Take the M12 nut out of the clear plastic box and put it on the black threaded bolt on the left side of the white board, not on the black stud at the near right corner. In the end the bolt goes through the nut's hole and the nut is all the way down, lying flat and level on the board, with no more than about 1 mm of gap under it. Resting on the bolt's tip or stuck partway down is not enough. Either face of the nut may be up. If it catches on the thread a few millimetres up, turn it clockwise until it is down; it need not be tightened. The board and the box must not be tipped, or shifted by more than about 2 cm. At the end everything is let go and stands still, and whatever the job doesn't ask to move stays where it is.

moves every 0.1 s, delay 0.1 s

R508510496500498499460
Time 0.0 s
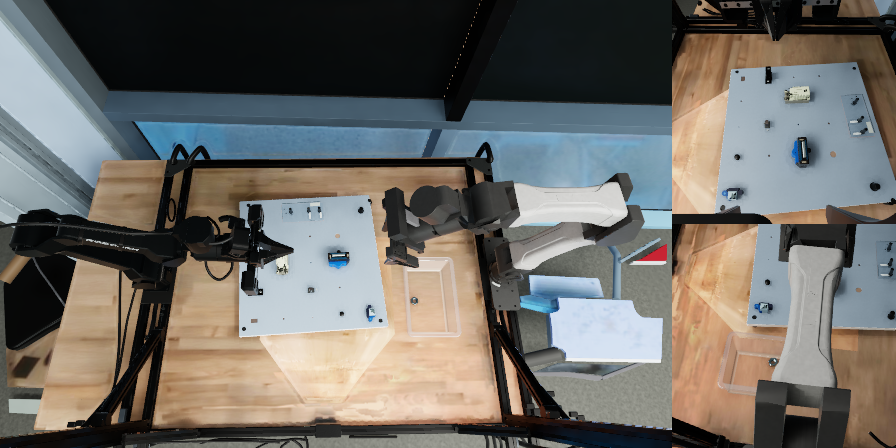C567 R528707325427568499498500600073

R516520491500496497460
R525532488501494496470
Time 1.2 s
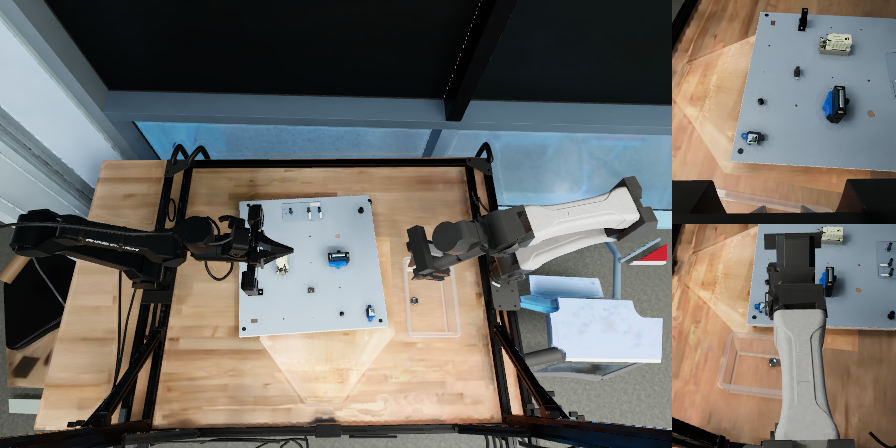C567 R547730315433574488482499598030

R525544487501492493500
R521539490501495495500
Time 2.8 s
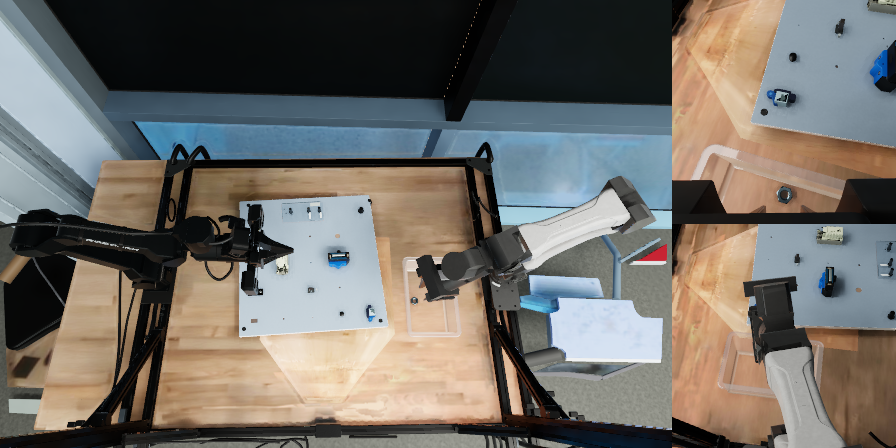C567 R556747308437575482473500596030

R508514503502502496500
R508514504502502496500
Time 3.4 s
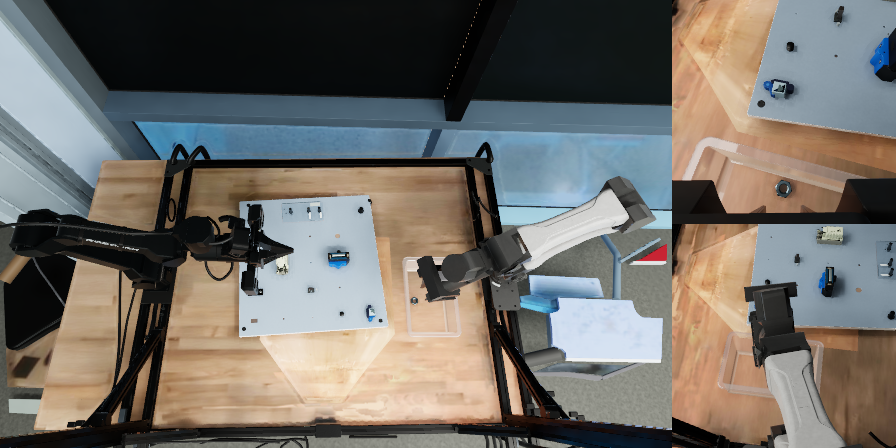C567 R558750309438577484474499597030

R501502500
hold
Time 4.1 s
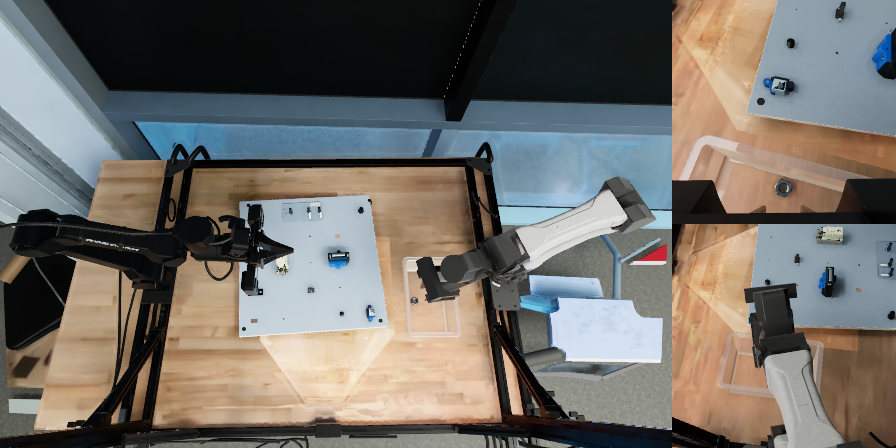C567 R558752309439578484473499596030

R494526495498477504500
R490516491497476507500
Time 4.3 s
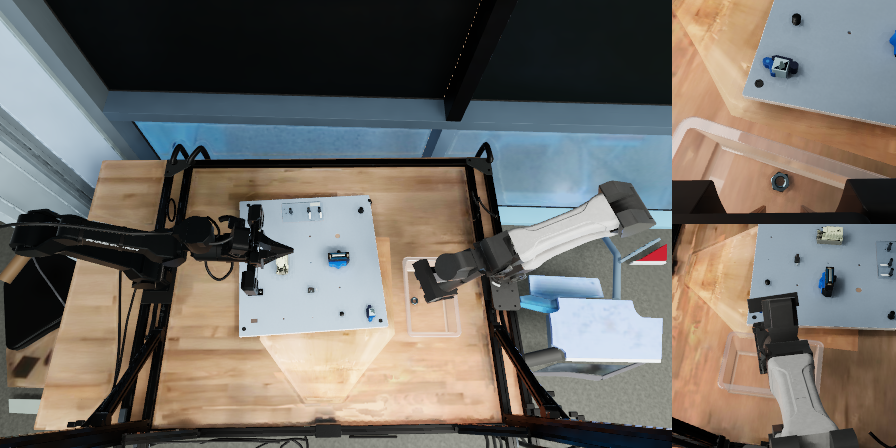C567 R560759311443580480467500595030

R487503489497481508500
R486500490497486509500
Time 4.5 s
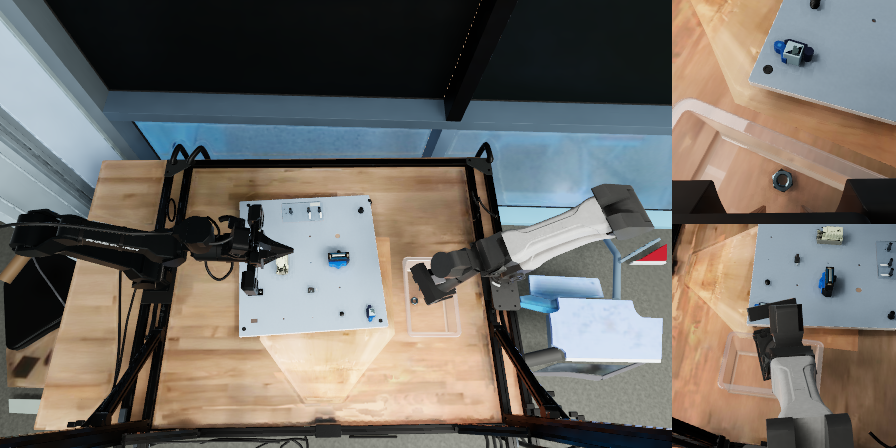C567 R560764310446580474458501591030

R487500492498489508500
R490504494498492505500
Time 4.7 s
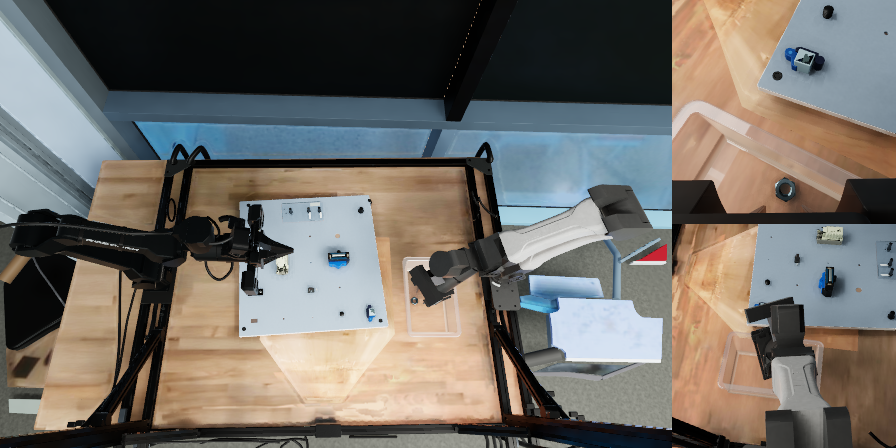C567 R558764309444577470454501589030

R492505496499494504500
R492504496499495504500
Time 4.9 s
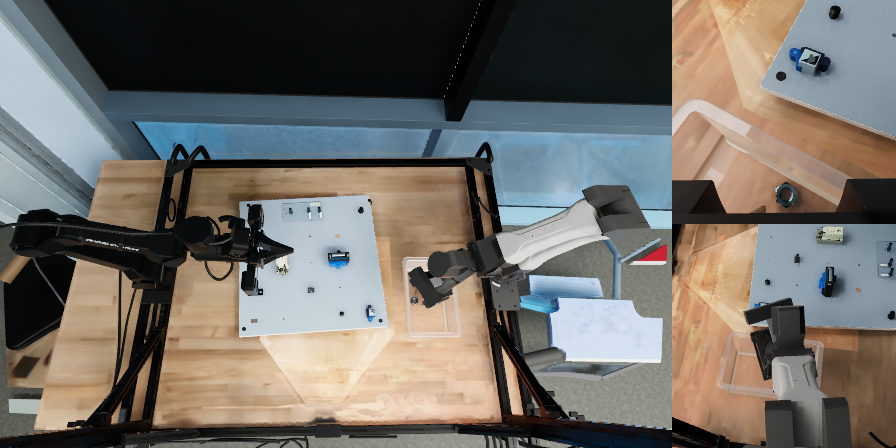C567 R558766309445578469452501588030

R492503497499496504500
R493503497498496504500
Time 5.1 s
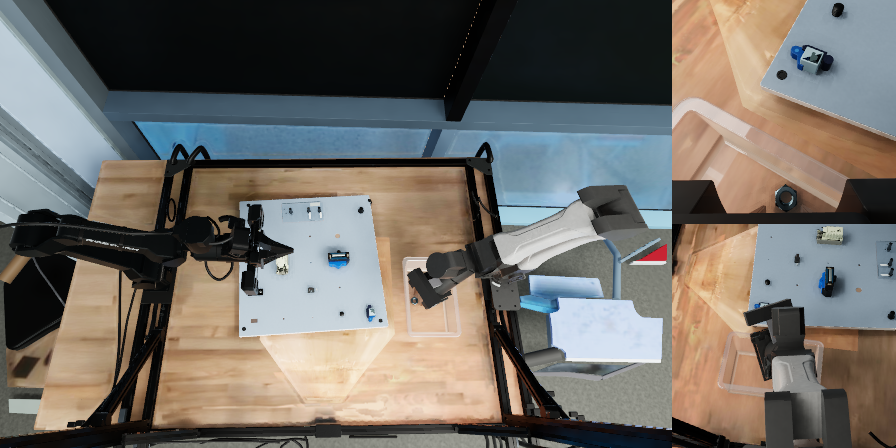C567 R557767309445578469452500588030

R493503498498496503500
R494500498499496503500
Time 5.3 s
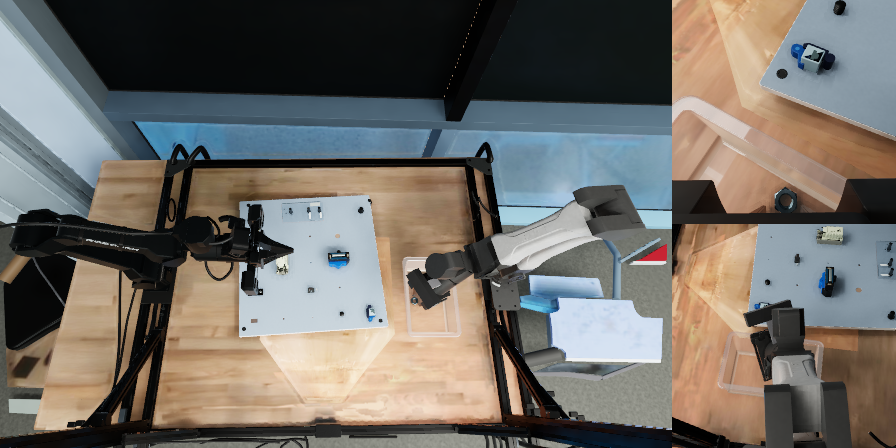C567 R557768308444577469451500587030

R496500498499497502500
R499500498500497501500
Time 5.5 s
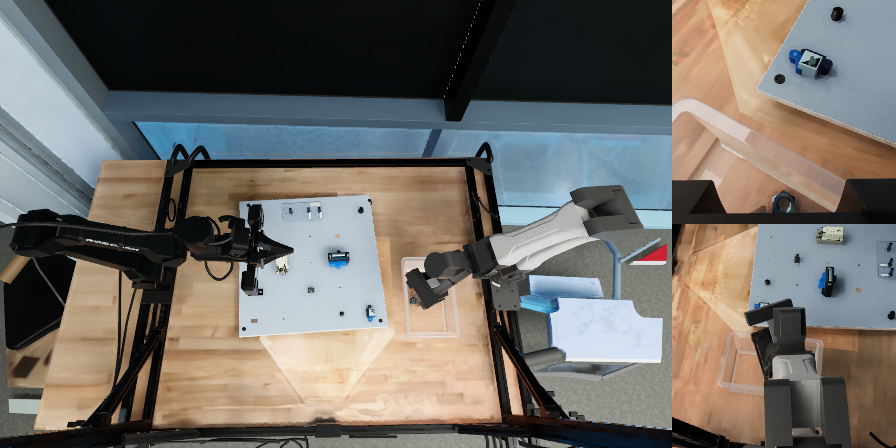C567 R556768308443576468451500587030

R500500498500497501500
R500500498500497501500
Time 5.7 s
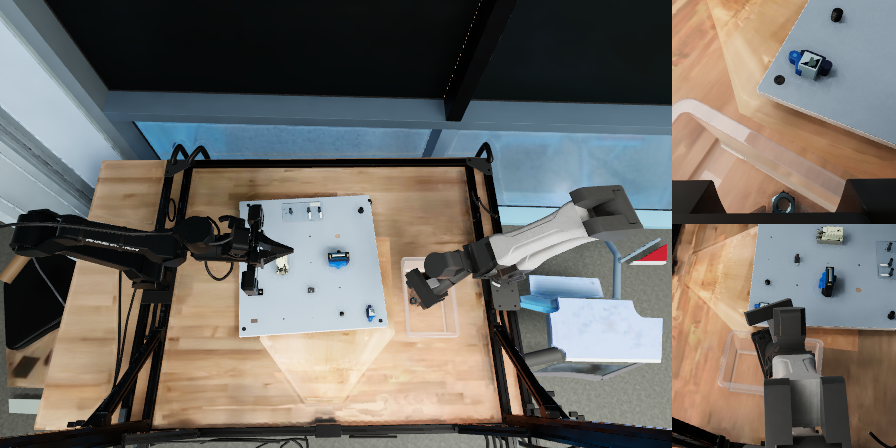C567 R555768308443576468451500587030

hold
R499500498499497501500
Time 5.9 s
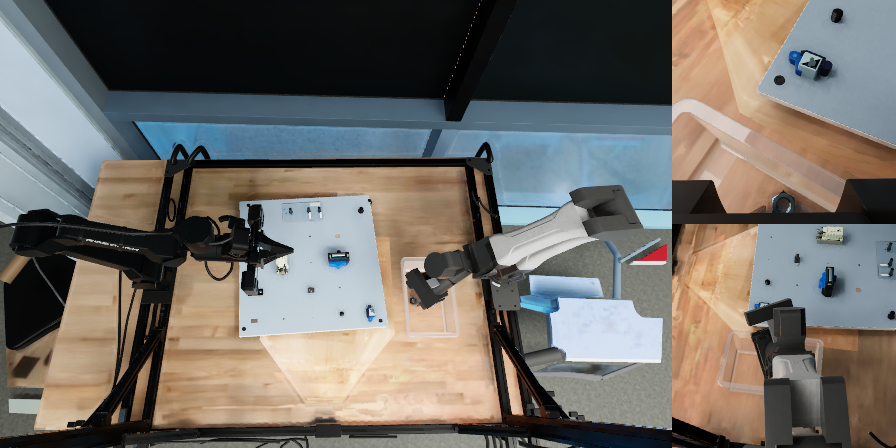C567 R555768308443576468451500587030

R499500497498498502500
R499500497498498501495
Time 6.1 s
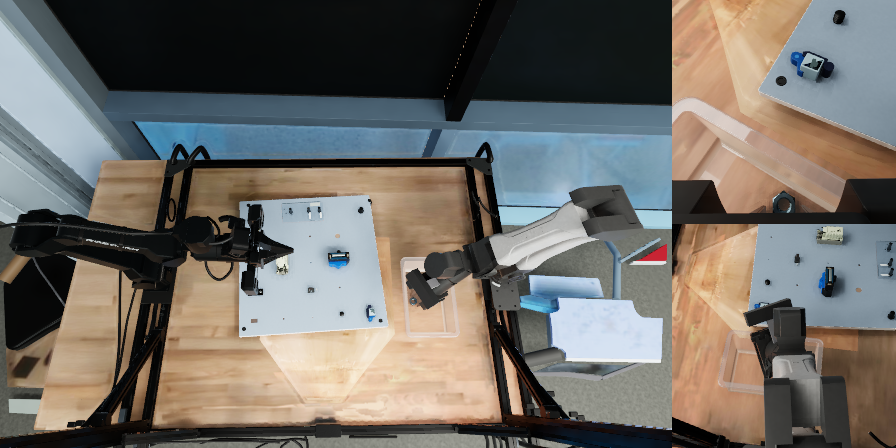C567 R555768308443575467449499586030

R499500499499499501495
R500500499499500500472
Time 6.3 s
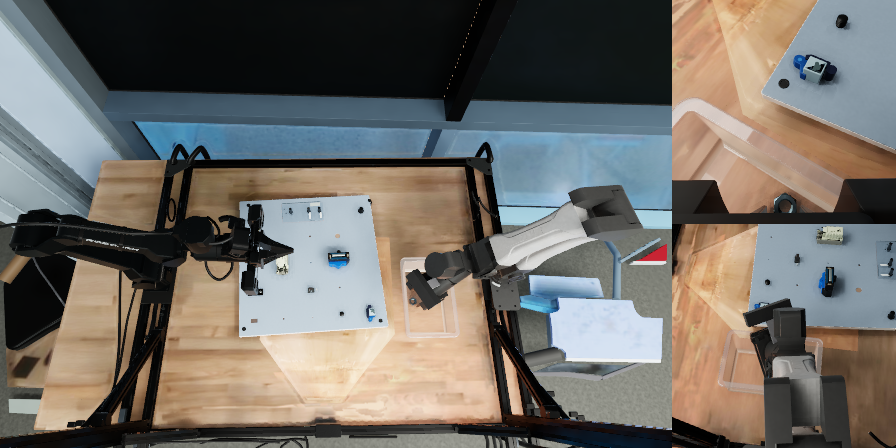C567 R555768308442574466449500586022

R500500500499500500478
R500500500500500500485
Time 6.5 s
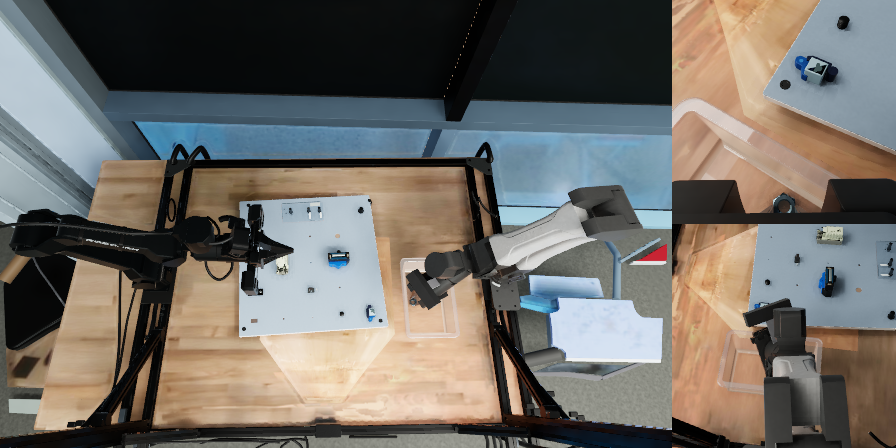C567 R555768307442574466449500586016

R500500500500500499485
R500500500500500500485
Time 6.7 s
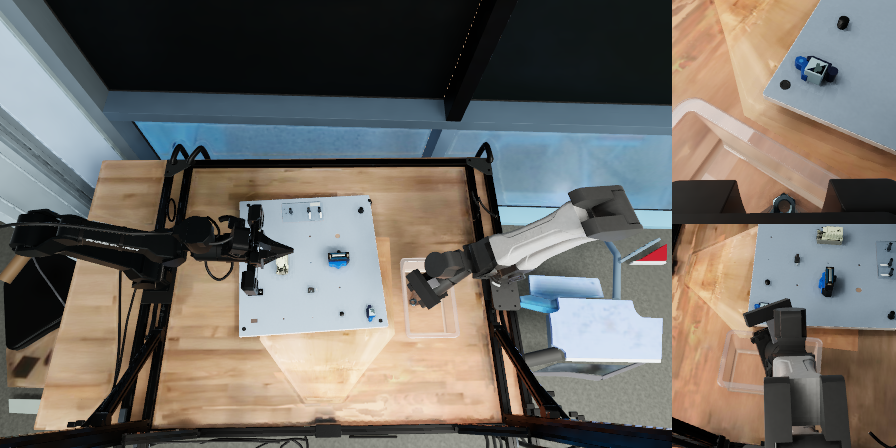C567 R555768307442574465449500586016

R503490500
R507480501
R509468501
R509460500
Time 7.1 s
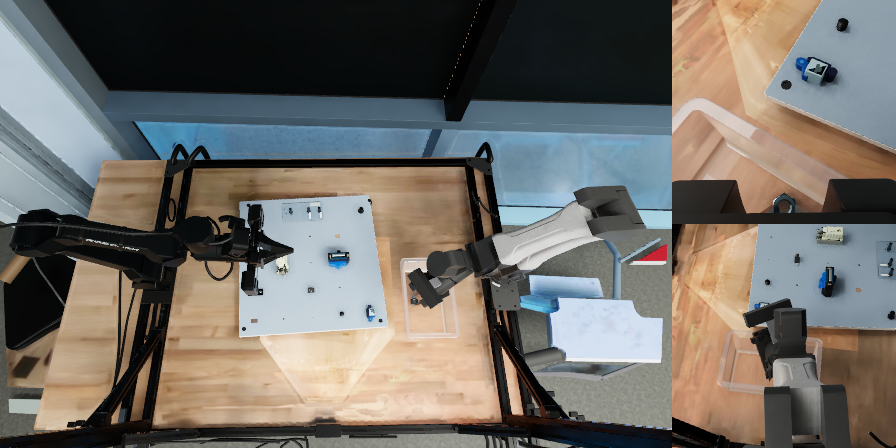C567 R556765308442573465449500586016

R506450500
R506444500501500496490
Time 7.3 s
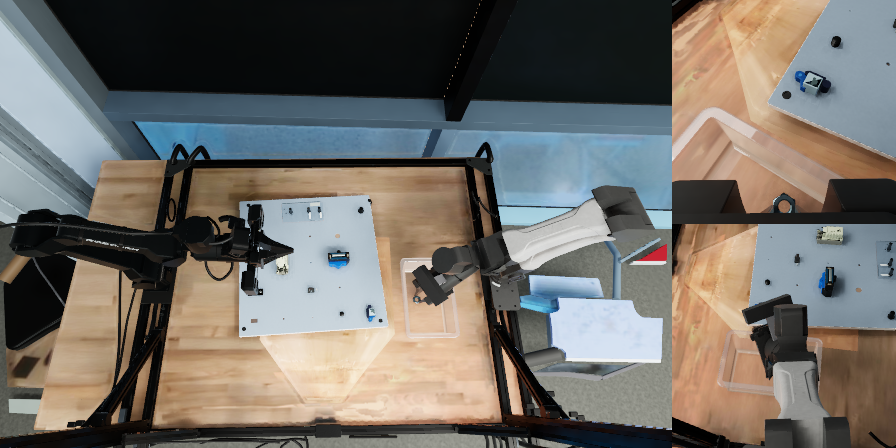C567 R556757308440572465449498586016

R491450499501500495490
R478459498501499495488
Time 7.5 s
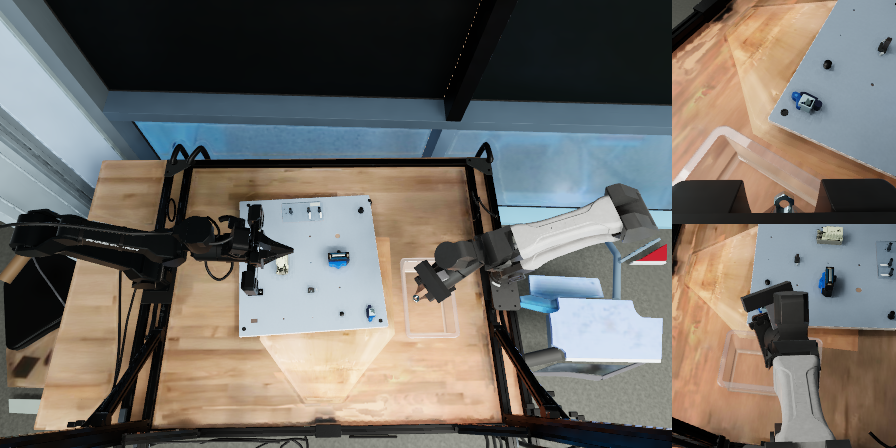C567 R553747307438570465449498586000

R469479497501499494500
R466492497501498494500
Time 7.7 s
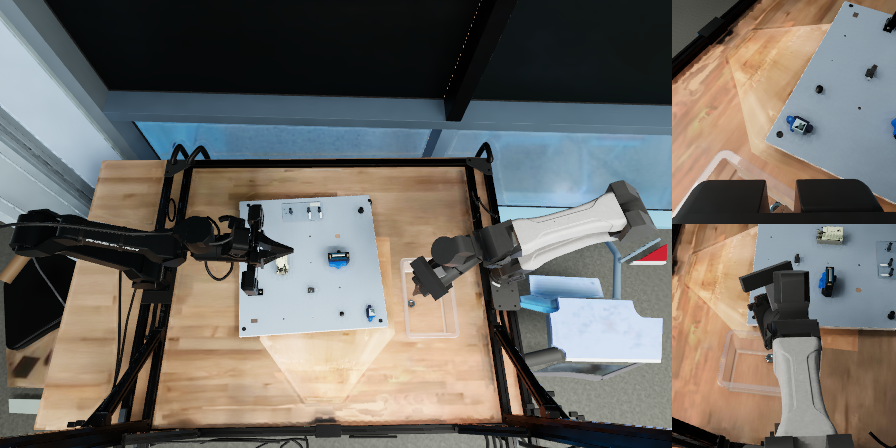C567 R549743306439571464448498585000

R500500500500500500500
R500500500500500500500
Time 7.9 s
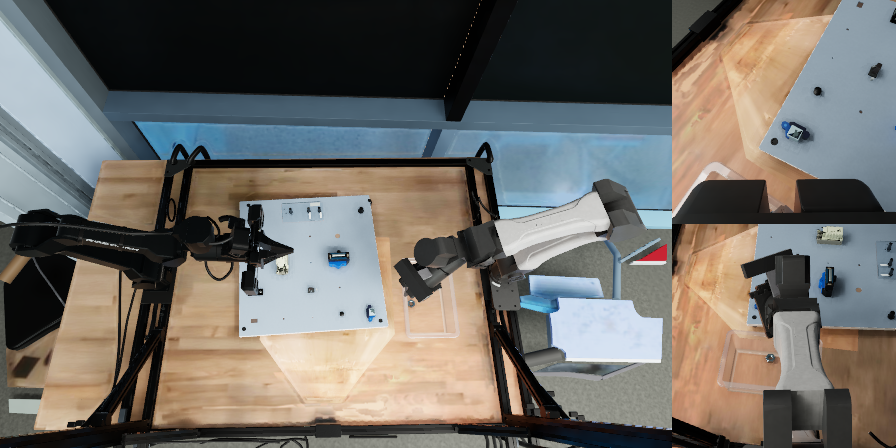C567 R545745306445576465448501585000

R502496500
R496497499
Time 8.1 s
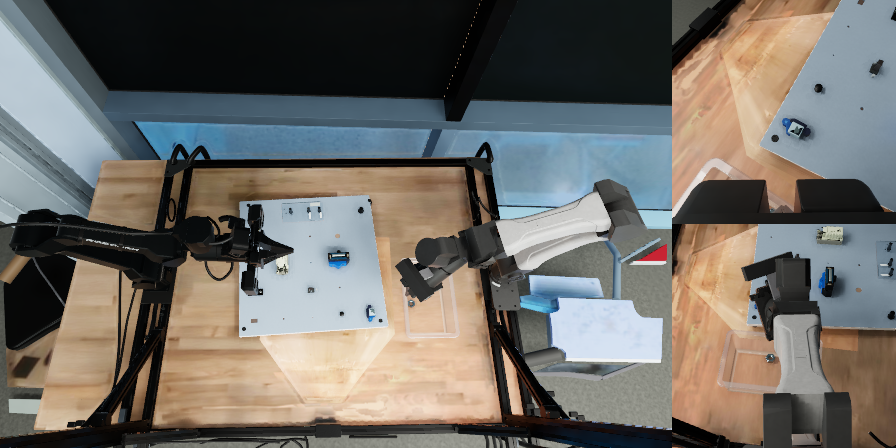C567 R546745307444575465448501585000

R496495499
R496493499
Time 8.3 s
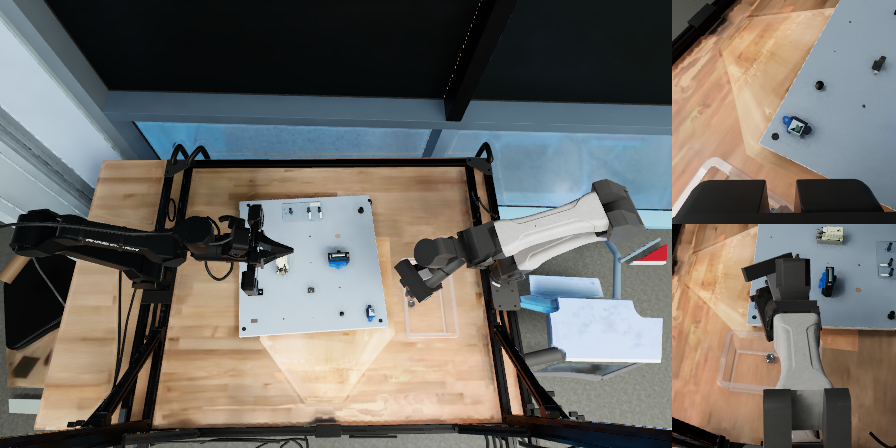C567 R546746307445575465448501585000

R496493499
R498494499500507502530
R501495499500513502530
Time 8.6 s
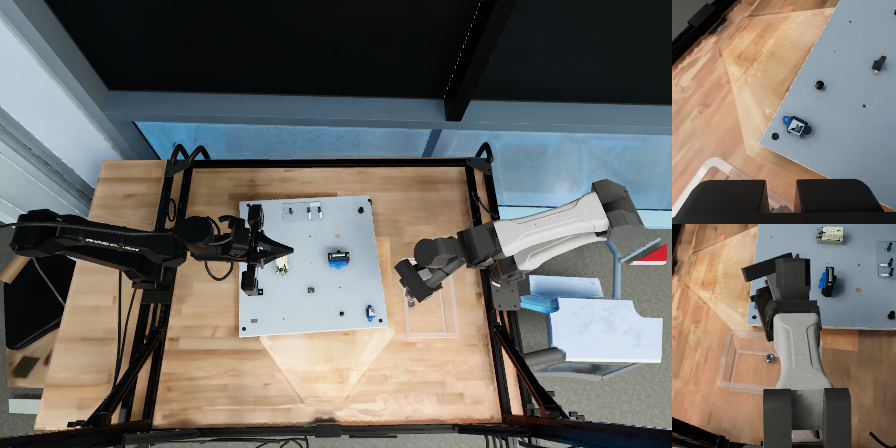C567 R546746307445575465448501585003

R503495500500521502525
R505496501500525503500
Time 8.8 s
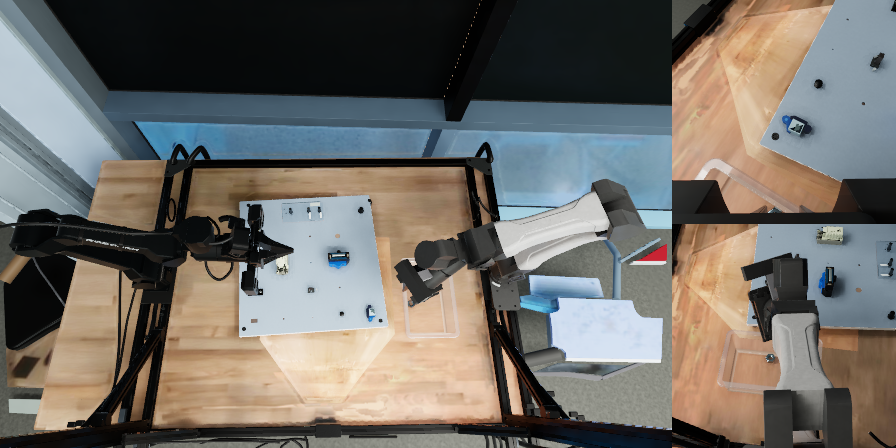C567 R547746305443576468453501588032

R507499504500529503500
R507502507500531502500
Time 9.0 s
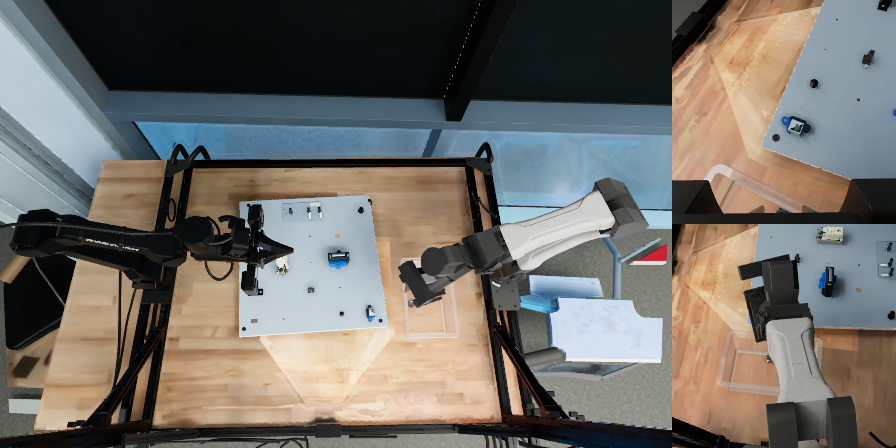C567 R548745305439575474462501592031

R506503509500532502500
R505502509500533503500
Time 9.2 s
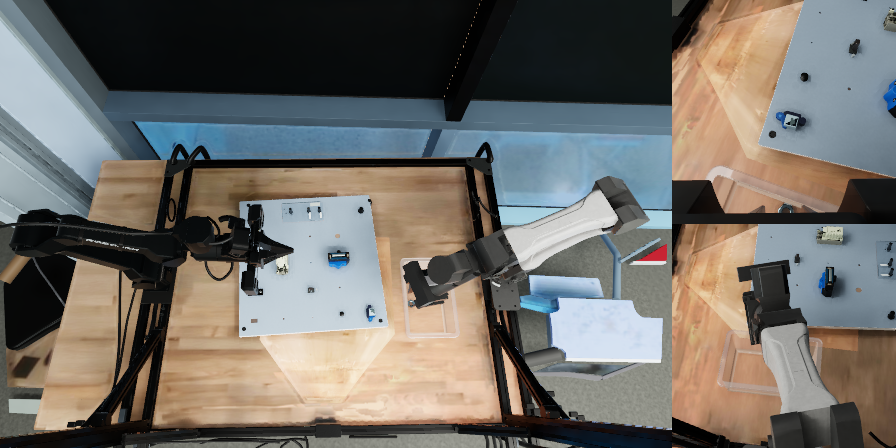C567 R549746304437576480470500595031

R506502510500533503500
R507503510500533503500
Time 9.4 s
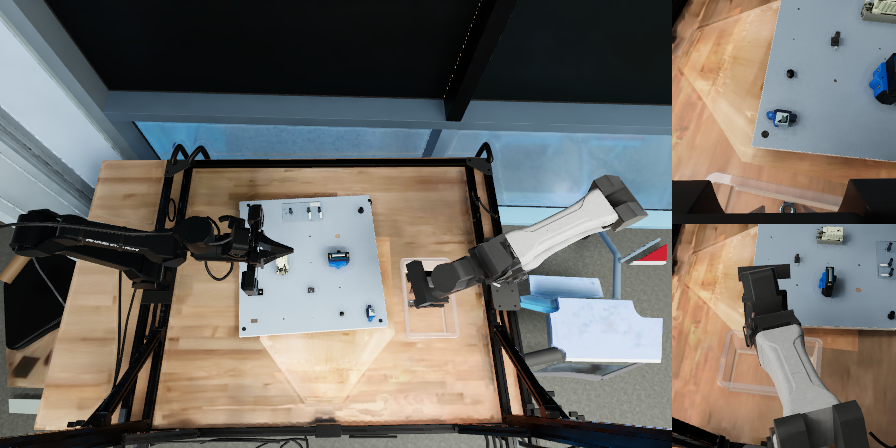C567 R550746304434575491486500599031

R508505512500526502500
R510508513501519500500
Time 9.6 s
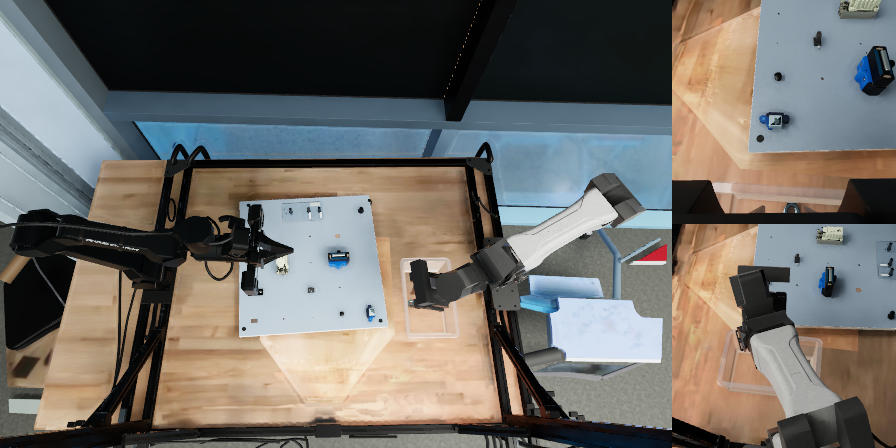C567 R550746304432573496495501600031

R513512513502513499500
R514513510503508498500
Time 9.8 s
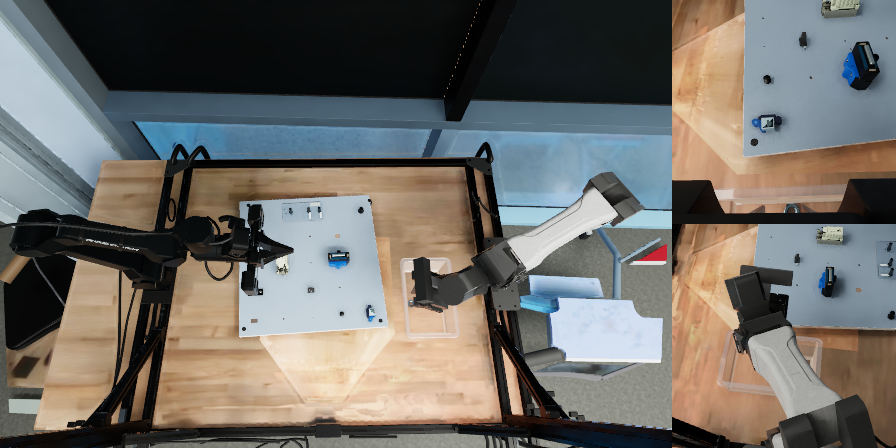C567 R550746304431572501503501600031

R515512508502506498500
R512509508502505499500
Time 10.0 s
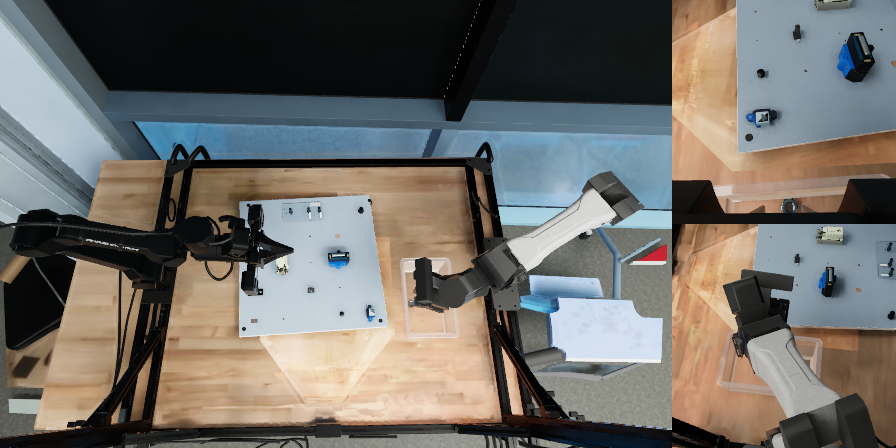C567 R551749305432573503505500600031

R510506508502505500500
R508503507502504500500
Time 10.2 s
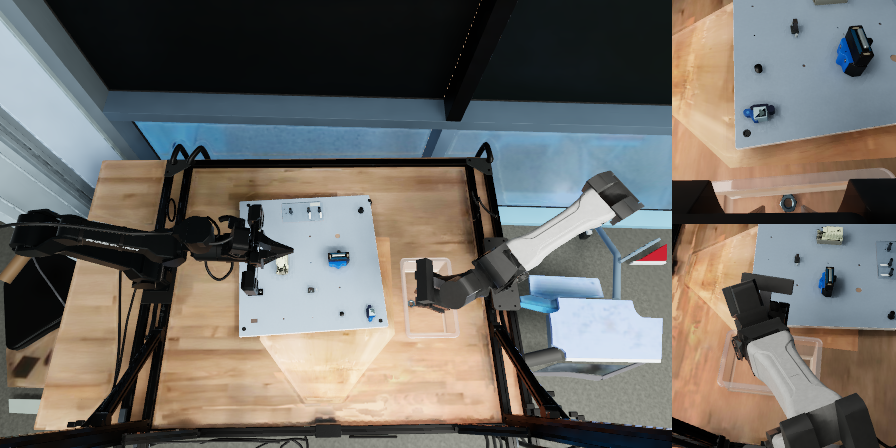C567 R552750305432574504506500600031

R506502506501503500500
R506501506501503500500
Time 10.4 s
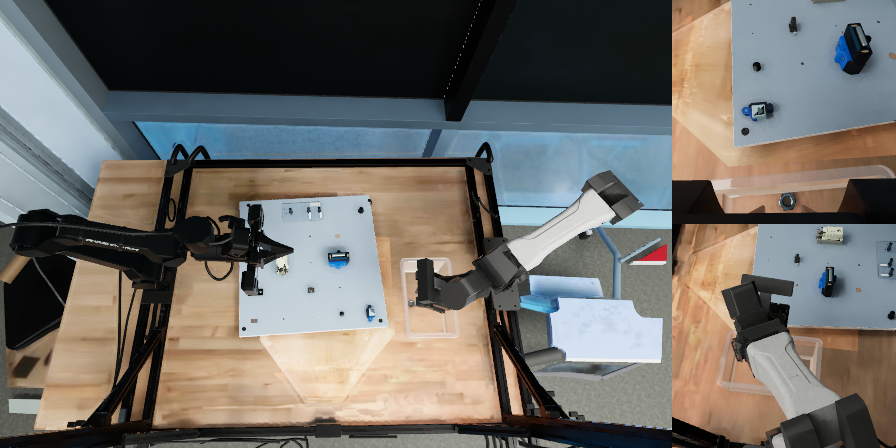C567 R553750305432574504506500600031

R506501506501503500500
R506502505501503500500
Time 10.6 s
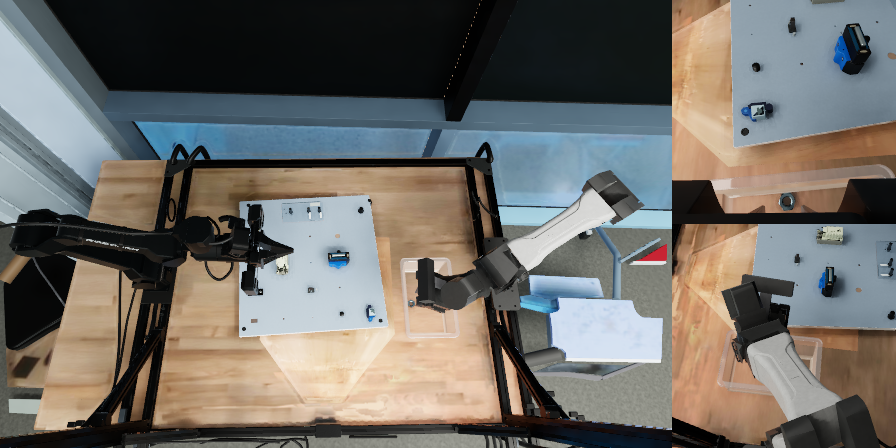C567 R553749306432573505507500600031

R505503504
R504503503
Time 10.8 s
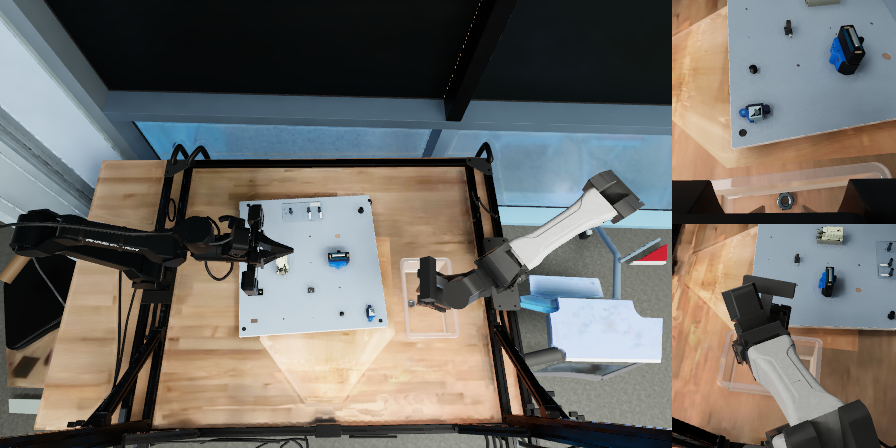C567 R553749306431573506508500600031

R502502502
hold
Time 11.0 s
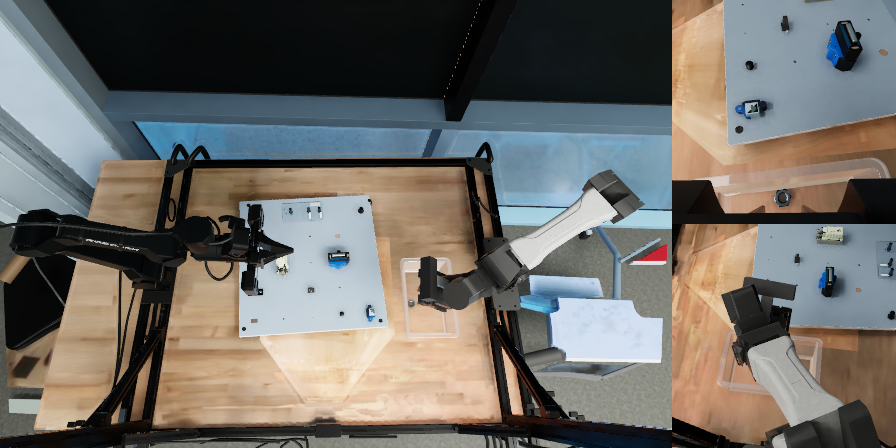C567 R554750307432573507509499600031

hold
hold
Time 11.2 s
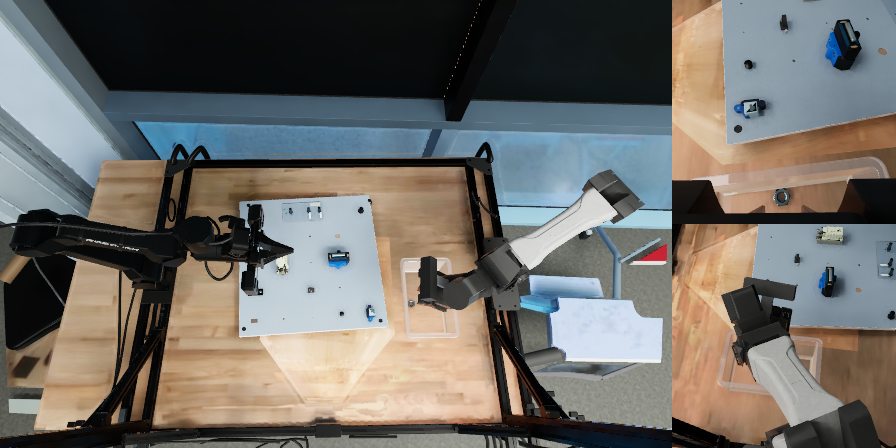C567 R554750307432573507509499600031

R500509499500505501500
R499519499501510502500
R498526498501515503500
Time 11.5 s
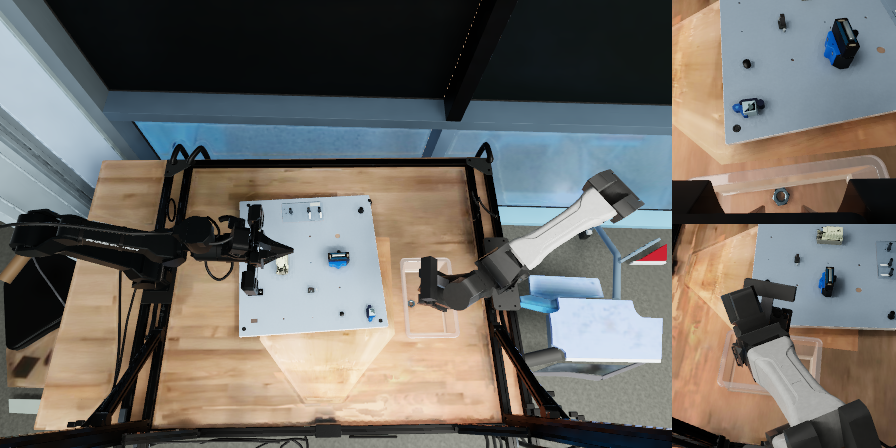C567 R555751307433573509511498599031

R492526497499517505500
R487515495497516508500
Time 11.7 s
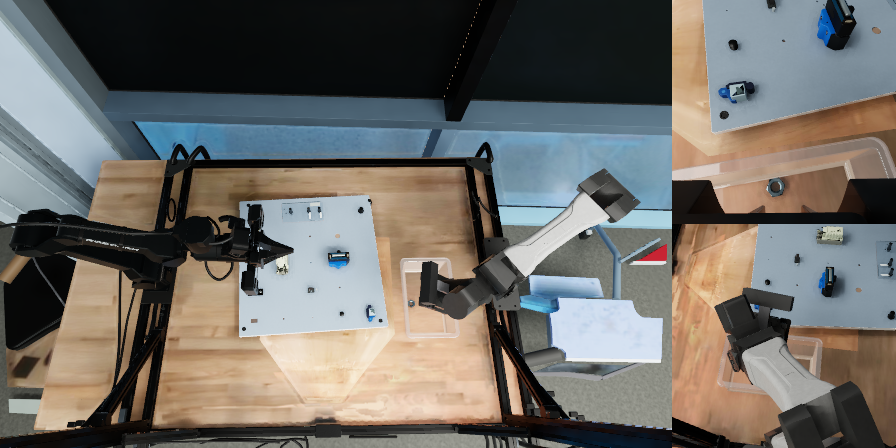C567 R558759308436575517518493598031

R483508493496513510500
R482505492495510510500
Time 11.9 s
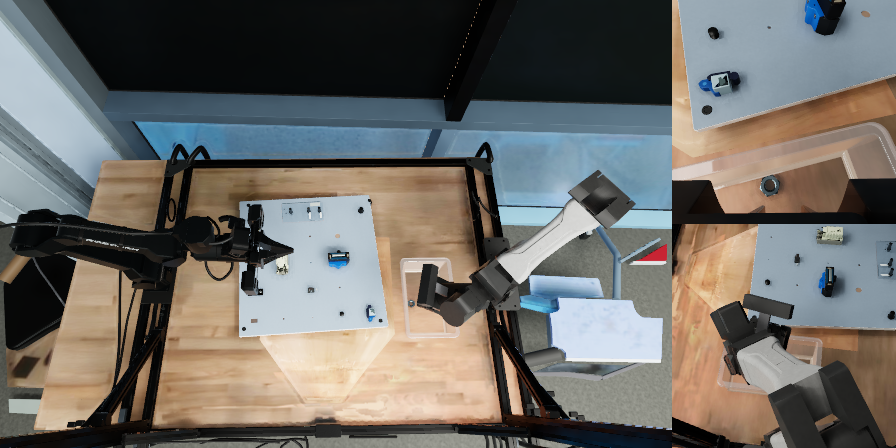C567 R557761308437574521524493597031

R484504492495507509500
R485505493496504507500
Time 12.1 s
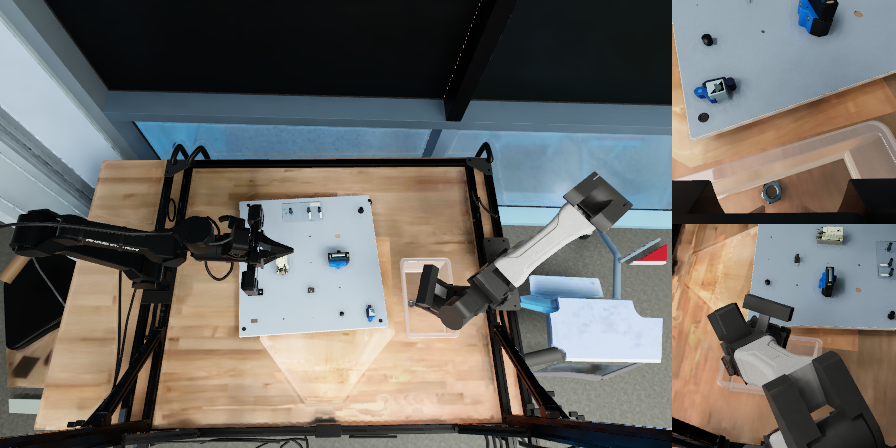C567 R556762308435572524529494595031

R485504492496502506500
R486504492496501505500
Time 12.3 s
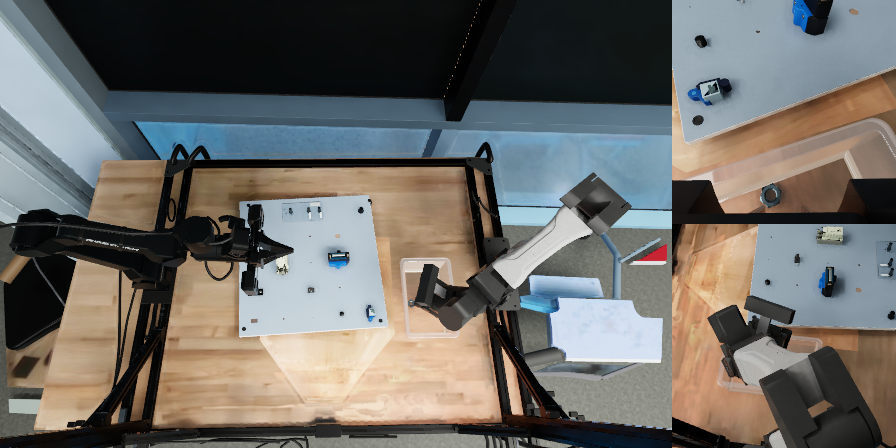C567 R556763308435572525530494595031

R486504492497501505500
R487504493497501504500
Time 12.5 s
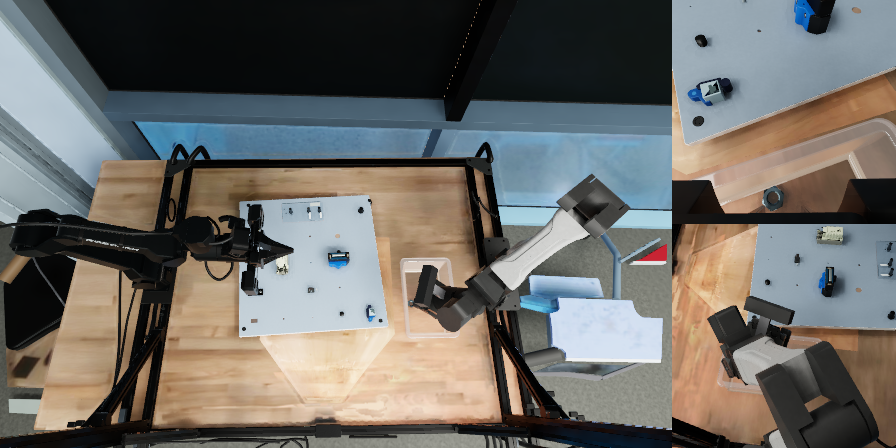C567 R555764308435571525530495595031

R487504493497501504500
R488503494497500504500
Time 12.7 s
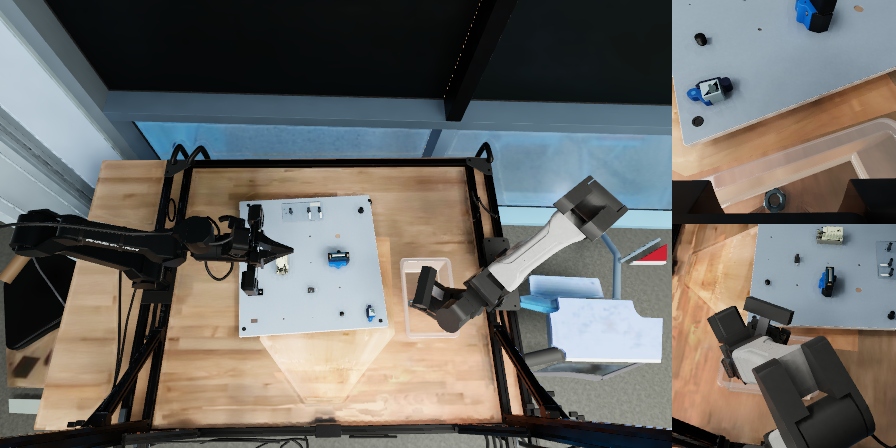C567 R555765308435571525530495595031

R489502494497500504500
R490501494497500504500
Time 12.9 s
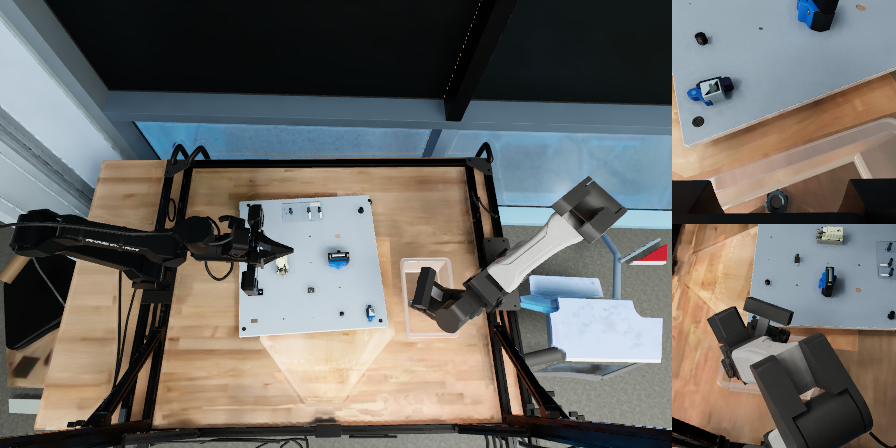C567 R554766307434571525531495595031

R490500494497500503500
R491499495497500503500
